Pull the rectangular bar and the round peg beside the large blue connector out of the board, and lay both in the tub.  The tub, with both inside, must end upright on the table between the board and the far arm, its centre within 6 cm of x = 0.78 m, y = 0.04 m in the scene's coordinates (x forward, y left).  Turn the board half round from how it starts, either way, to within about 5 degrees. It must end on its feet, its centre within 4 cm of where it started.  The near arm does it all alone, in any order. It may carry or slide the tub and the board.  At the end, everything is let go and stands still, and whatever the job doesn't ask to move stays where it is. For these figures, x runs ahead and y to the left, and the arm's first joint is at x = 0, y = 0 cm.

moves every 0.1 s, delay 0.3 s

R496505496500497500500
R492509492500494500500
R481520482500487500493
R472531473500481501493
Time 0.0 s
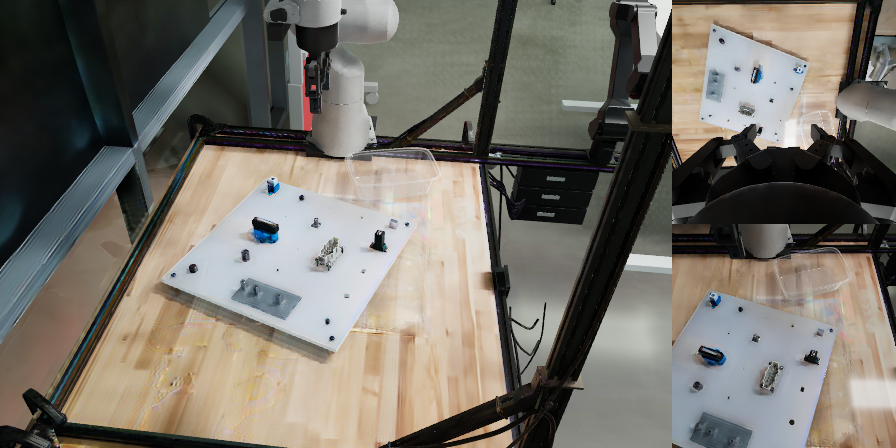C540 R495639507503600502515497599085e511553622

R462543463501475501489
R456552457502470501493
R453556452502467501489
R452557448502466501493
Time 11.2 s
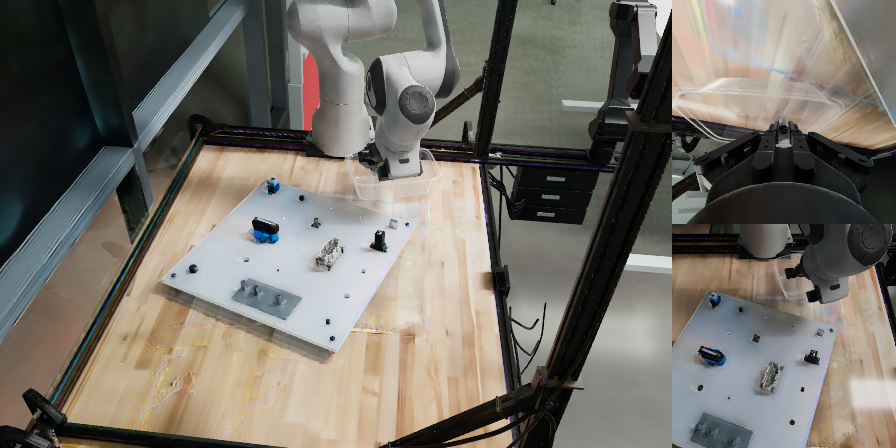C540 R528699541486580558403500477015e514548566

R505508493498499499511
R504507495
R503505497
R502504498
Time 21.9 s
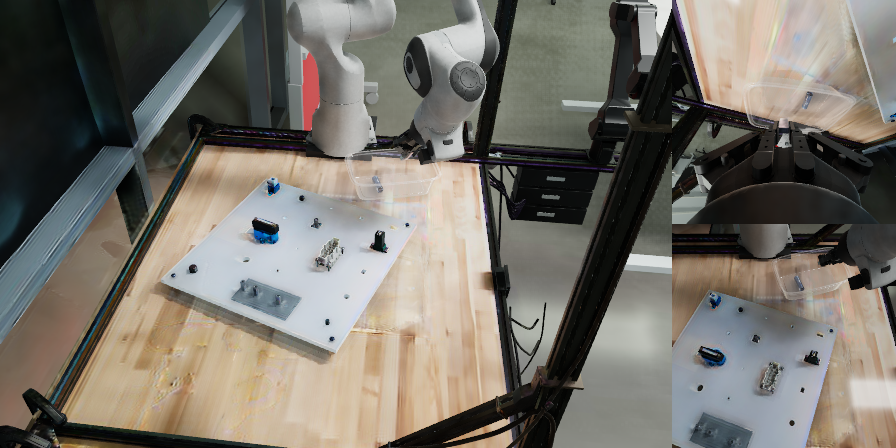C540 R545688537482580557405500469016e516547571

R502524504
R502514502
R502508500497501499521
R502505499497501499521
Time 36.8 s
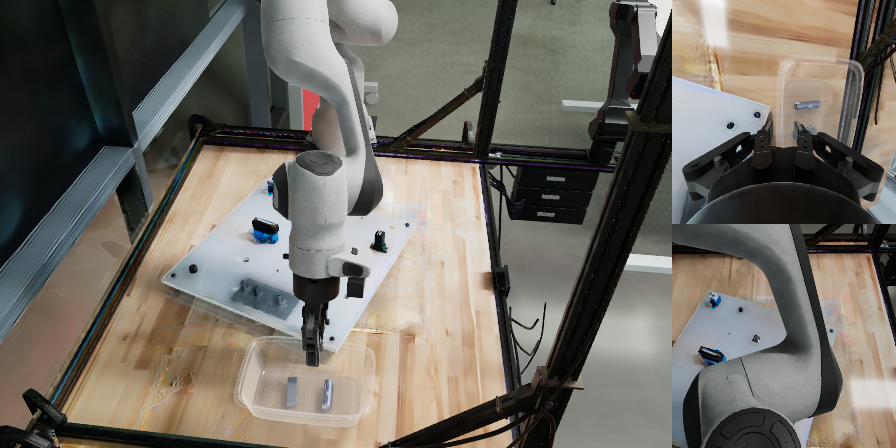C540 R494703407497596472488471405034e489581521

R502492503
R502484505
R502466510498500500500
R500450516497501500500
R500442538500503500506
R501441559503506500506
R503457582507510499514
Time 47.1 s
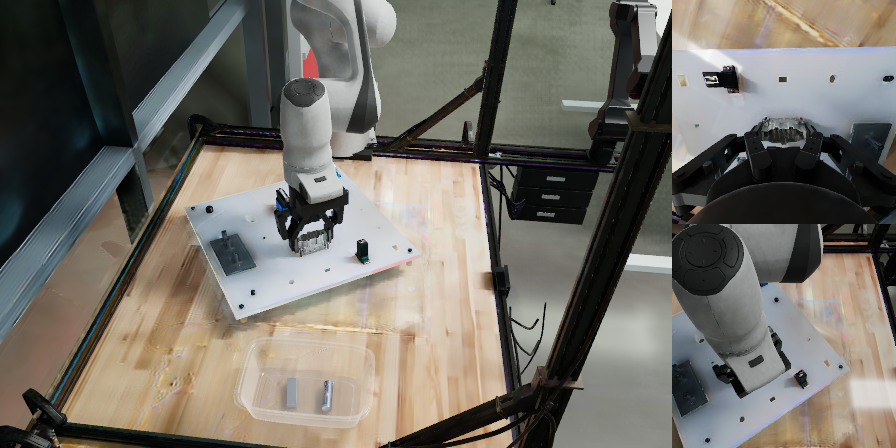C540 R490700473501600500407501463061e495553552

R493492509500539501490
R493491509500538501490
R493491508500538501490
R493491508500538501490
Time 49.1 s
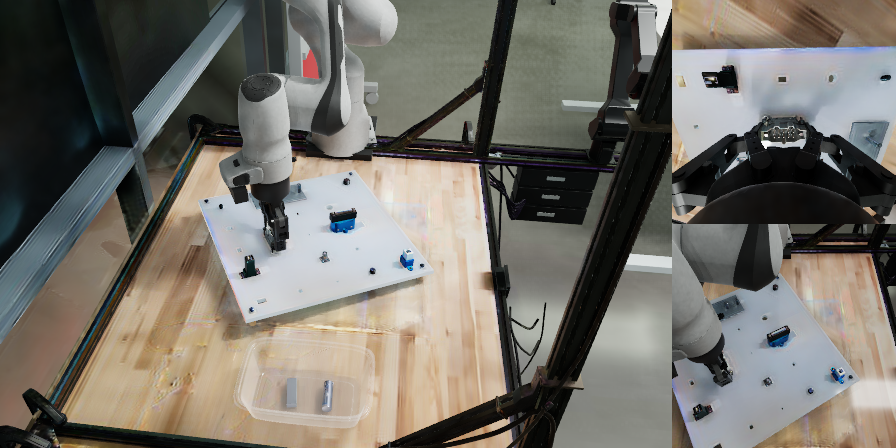C540 R472700478500600501467500595061e494553553

R492491515499539500490
R492491515500539500490
R494491514500537500490
R495491513500534500490
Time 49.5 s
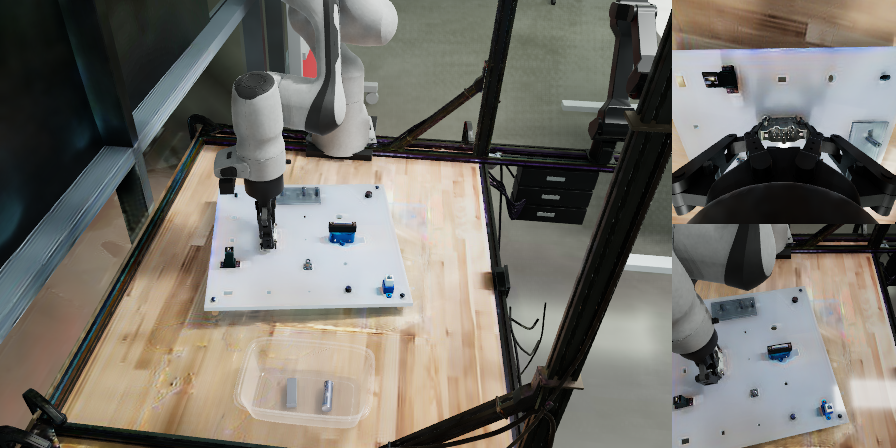C540 R468700480500600501499499600061e494553554

R497491512499529500490
R498491511499525500490
R500491510499520500490
R501491509499517500490
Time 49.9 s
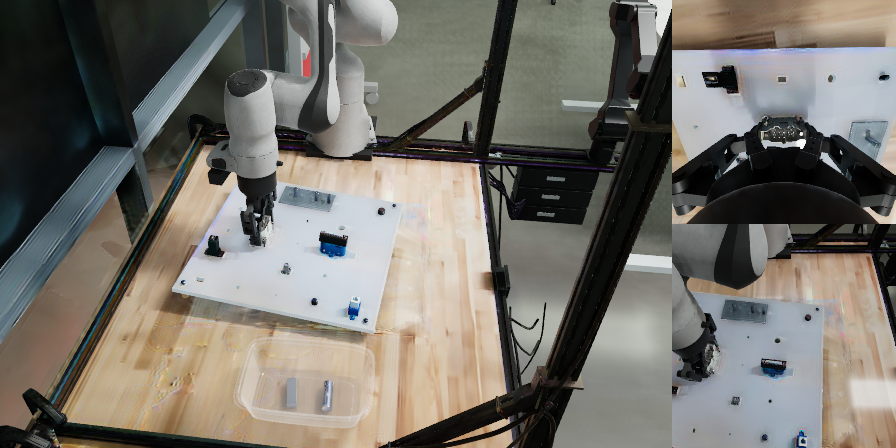C540 R465700482500600501528499596061e494553554

R503491508499513500490
R503491507499511500490
R504491507499509500490
R504492506499509500490
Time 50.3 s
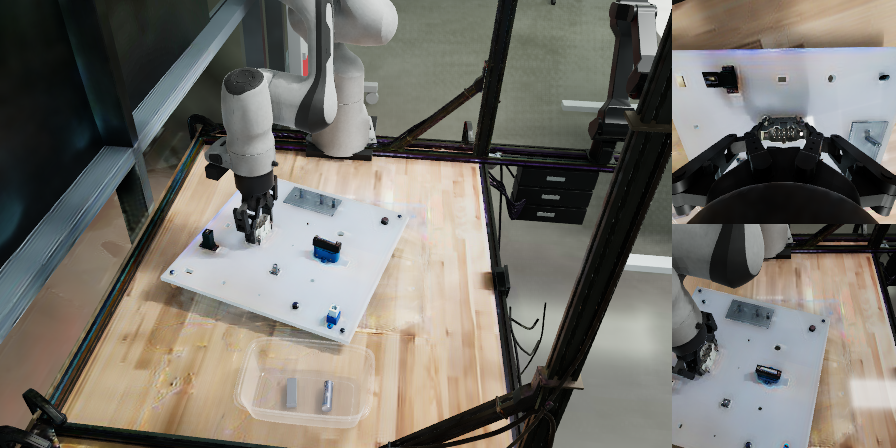C540 R464700483500600501540499592061e494552555

R503492506500507500490
R502494504500505500490
R501496502
R501497500
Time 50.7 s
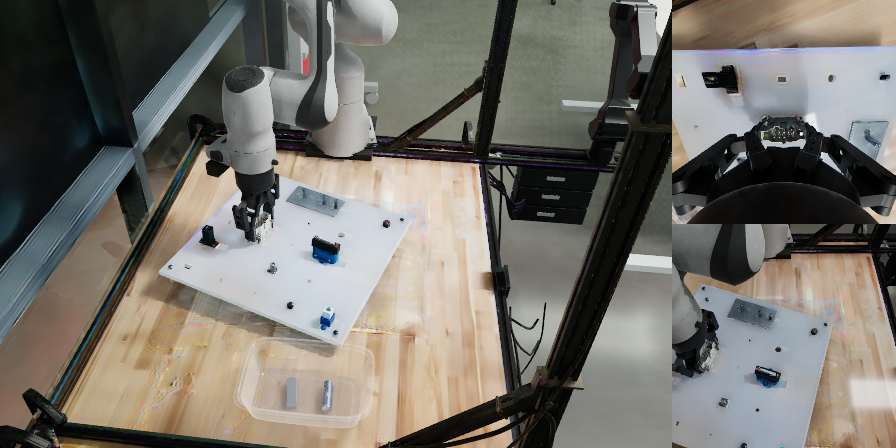C540 R464699484500600500545500589061e495552556

hold
hold
hold
hold
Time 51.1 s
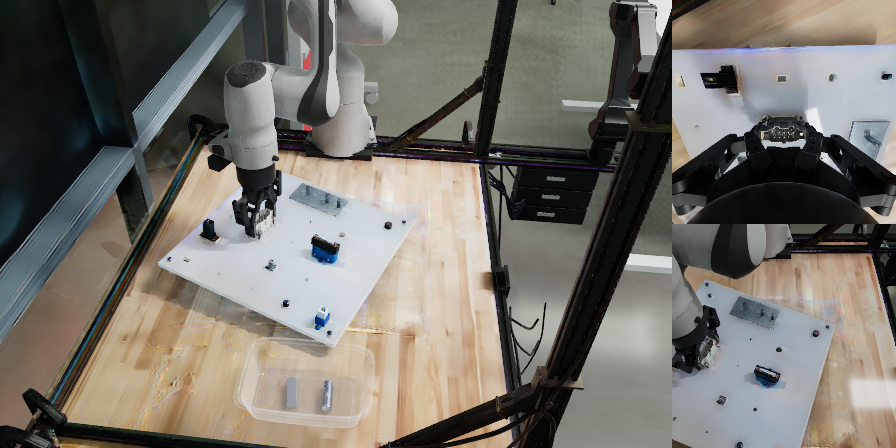C540 R464698486500600500548500588061e495551558

hold
R500506499
R500511499
R500515499
R500518499
R500520499
R500521498
R499519498
R499517497
R499514497500499500524
R499513497500499500524
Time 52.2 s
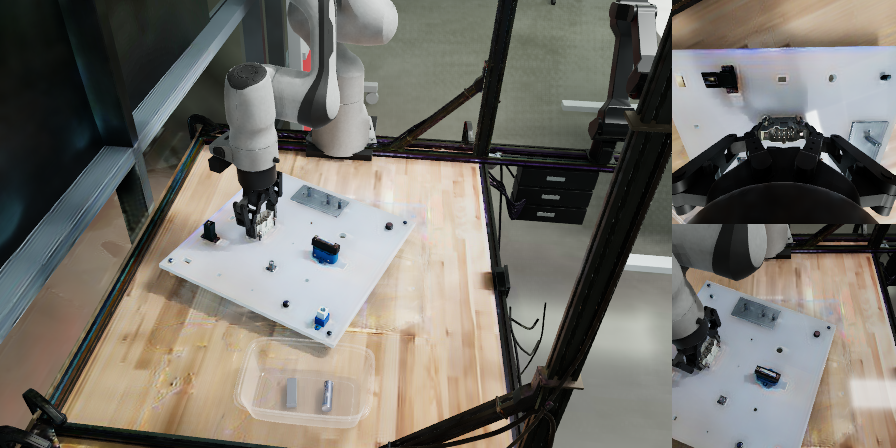C540 R465699486500600500549500587061e495551557

R499513497500498500524
R500515500500498500517
R501518504501498500508
R502519506
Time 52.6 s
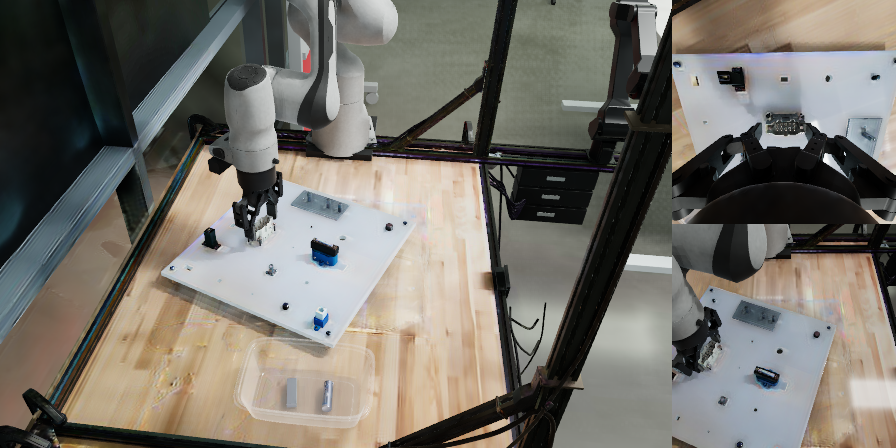C540 R464699485500600499549501587073e495552556

R501517506
R501512505
R500506503
hold
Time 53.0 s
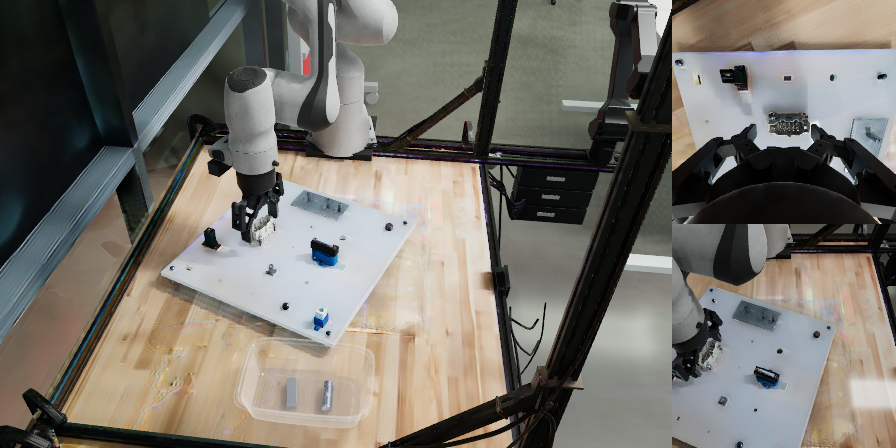C540 R464701484500600499548501588085e495552555

R499496500
R499495500
R499488500
R499480500
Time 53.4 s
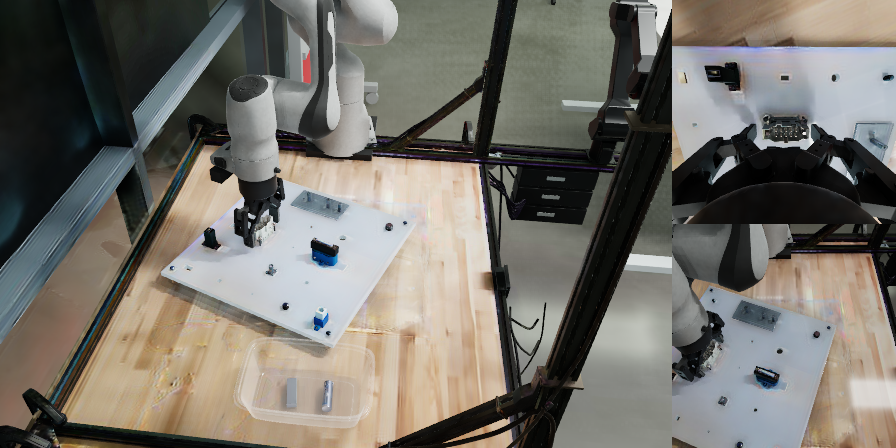C540 R465704485500600500547500588085e494553552

R500461501
R501445503
R502433506
R501426507
R500436508
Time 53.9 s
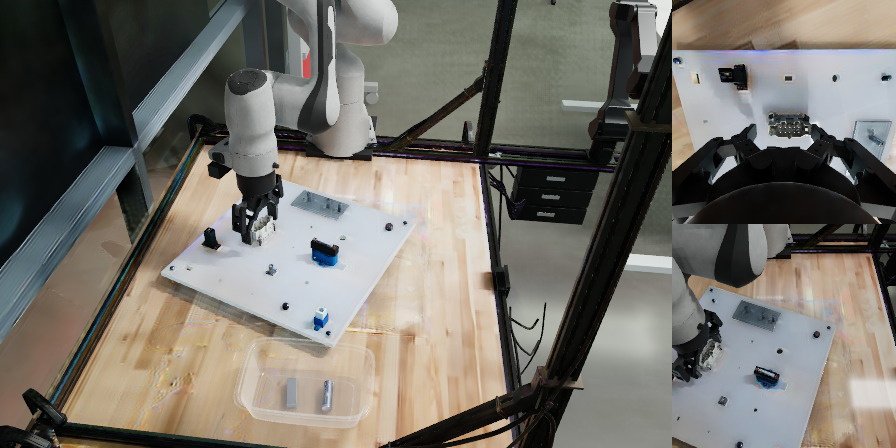C540 R464699484499600499547502588085e495552556

R499449509
R498470510503501501500
R498486510504501501500
R497495509504501501500
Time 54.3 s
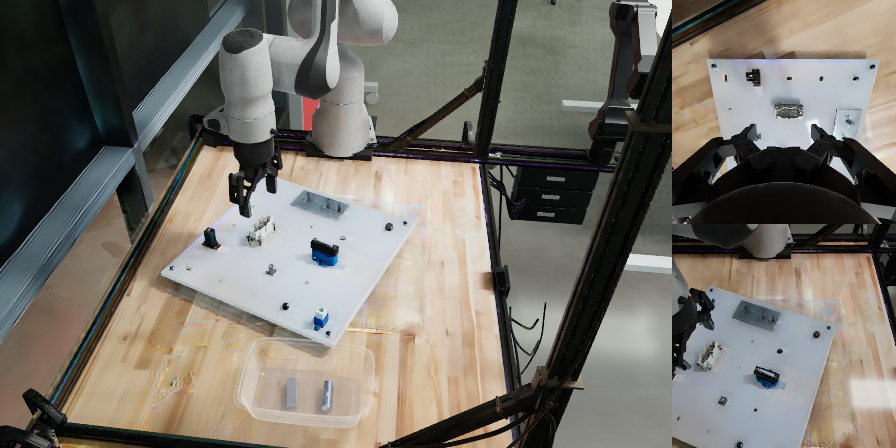C540 R465681483501600497547502588085e499547570

R497499508504501501500
R497500508504501501500
R497500508504501501500
R497499506503502501500
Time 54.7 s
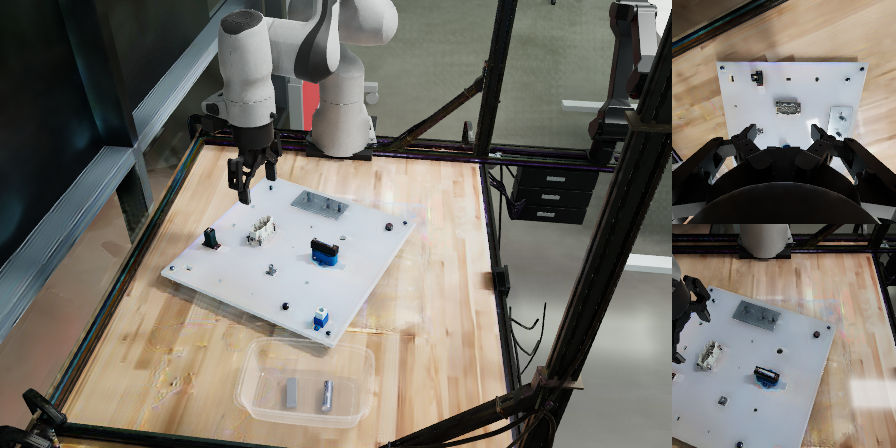C540 R465675483501600496546503589085e501546575

R498498503
R499497501
R500497499
R501498499
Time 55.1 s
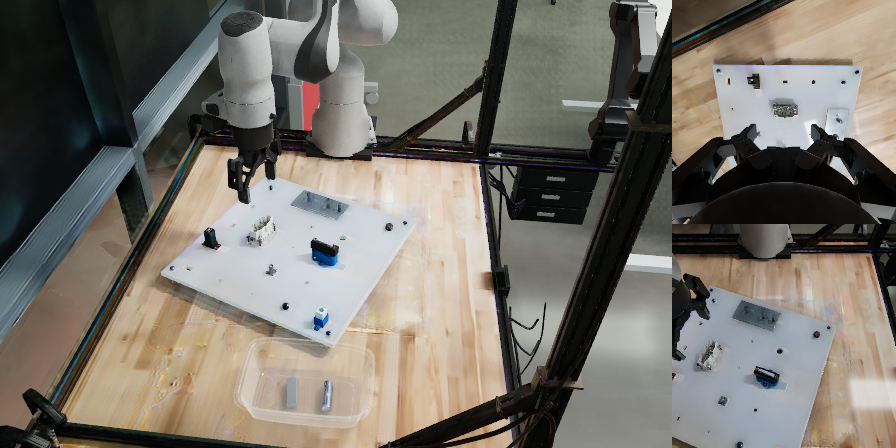C540 R465676485500600499547501588085e501546575

R501499499
hold
hold
hold
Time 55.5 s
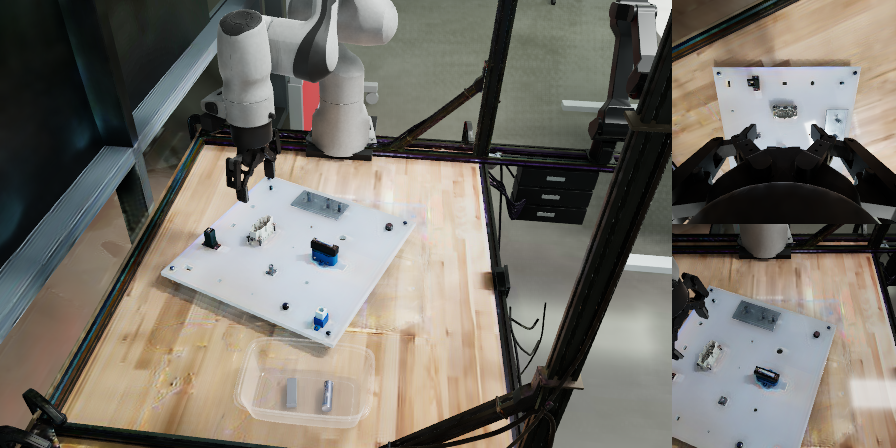C540 R464675485500600500548500588085e501546575

hold
hold
hold
hold
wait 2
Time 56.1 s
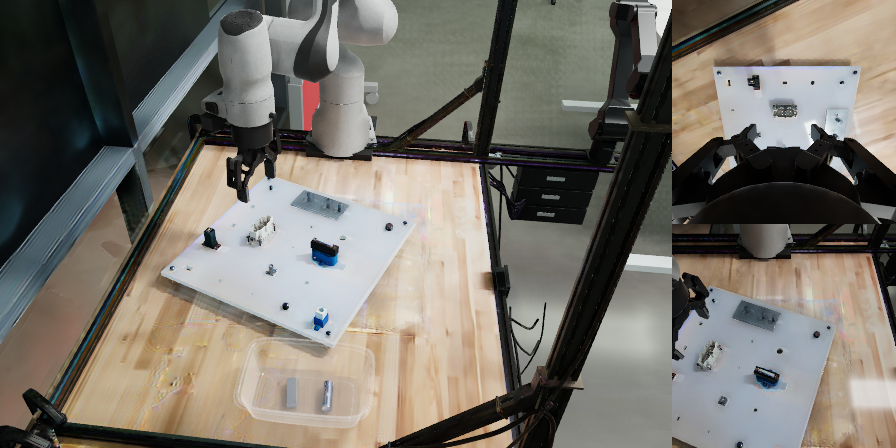C540 R464675485500600500548500588085e501546575

hold
hold
hold
hold
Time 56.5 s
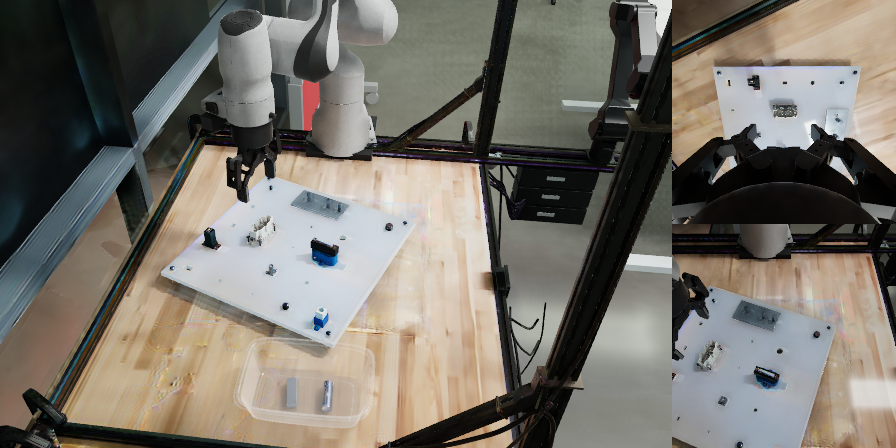C540 R464675485500600500548500588085e501546575

done
